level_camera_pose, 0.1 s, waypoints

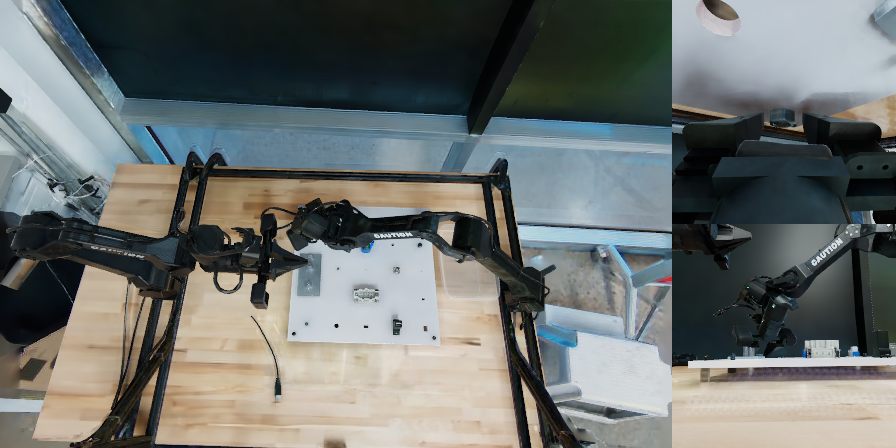R -57 980 465, -35 70 62, -86 2 -51, 38. Camera 1018, 1 91 42, 100 -1 0
R486745366465570562414502449038

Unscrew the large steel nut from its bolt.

R486745366465571561414502448000
